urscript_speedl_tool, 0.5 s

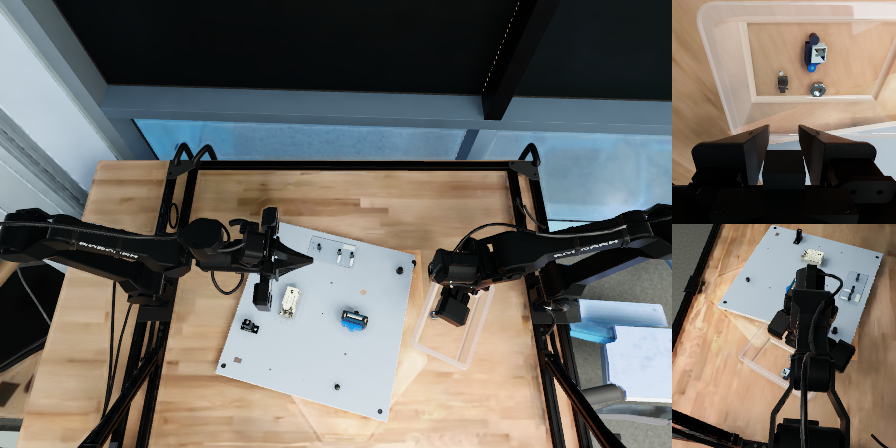R 238 961 304, -25 96 10, -42 -2 -91, 28. Camera 1046, -1 90 43, 100 1 0

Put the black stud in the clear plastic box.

speedl(in_tool([-0.082, -0.009, 0.019, -0.03, 0.07, 0.01]), a=5)
rq_move(160)
